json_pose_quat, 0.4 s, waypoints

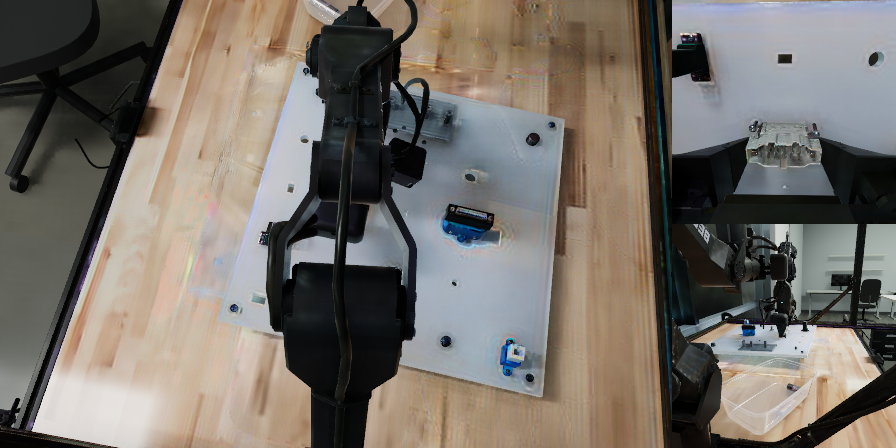R 368 42 57, -6 -3 -100, 100 -5 -6, 64. Camera 50 10 708, 39 6 -92, 17 -99 1
{"arm": {"position": [0.368, 0.042, 0.057], "rotation": [0.009, -0.723, -0.689, 0.034], "gripper": 0.064}}

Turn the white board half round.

{"arm": {"position": [0.306, 0.033, 0.063], "rotation": [-0.015, -0.546, -0.837, 0.037], "gripper": 0.023}}
